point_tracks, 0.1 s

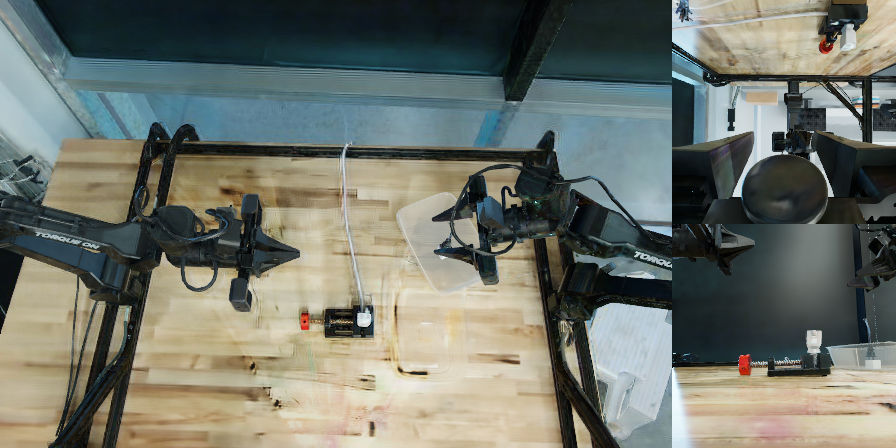R 184 20 877, -93 15 35, -1 91 -42, 59. Camera 1024, 0 -42 -91
0: (511.3, 225.3, 0.835)
1: (438.4, 215.2, 0.893)
2: (441.7, 255.9, 0.860)

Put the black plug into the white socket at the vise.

0: (518.0, 220.4, 0.843)
1: (446.1, 215.8, 0.904)
2: (450.1, 251.0, 0.874)
